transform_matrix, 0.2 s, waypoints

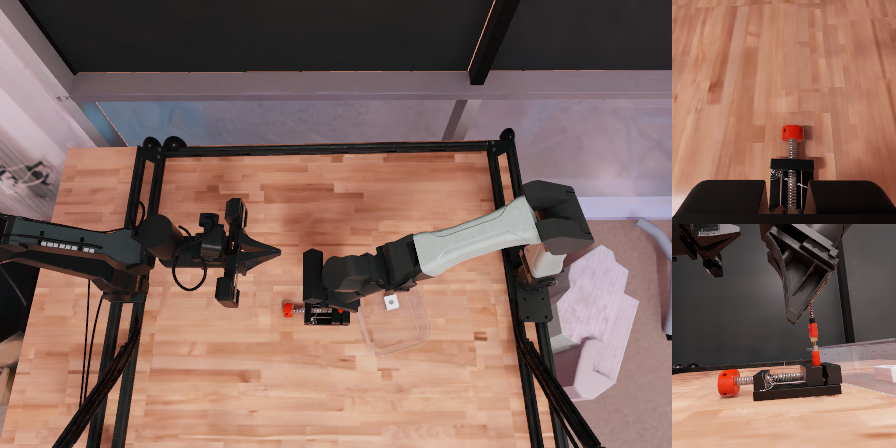R 448 72 102, 65 5 -76, 1 -100 -6, 3. Camera 443 304 1081, -1 -38 -92, -100 1 1
matrix: 0.762 0.011 0.647 0.448 -0.030 -0.998 0.052 0.072 0.647 -0.059 -0.760 0.102; gripper: 0.003

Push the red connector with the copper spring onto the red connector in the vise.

matrix: 0.763 0.012 0.646 0.448 -0.032 -0.998 0.057 0.074 0.646 -0.065 -0.761 0.105; gripper: 0.000
